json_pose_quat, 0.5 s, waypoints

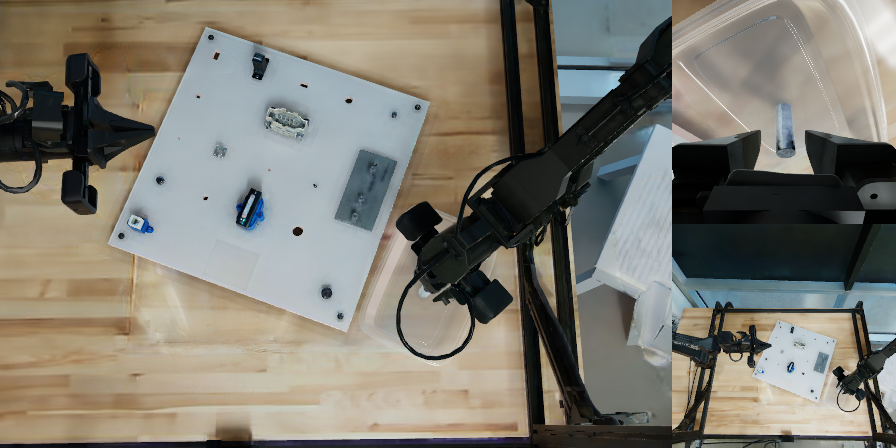R 180 140 44, 38 31 -87, -61 79 1, 38. Camera 327 327 1137, -1 -25 -97, -100 3 0
{"arm": {"position": [0.180, 0.140, 0.044], "rotation": [0.236, -0.313, 0.916, 0.087], "gripper": 0.038}}

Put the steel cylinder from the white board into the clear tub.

{"arm": {"position": [0.173, 0.135, 0.100], "rotation": [0.283, -0.307, 0.903, 0.101]}}
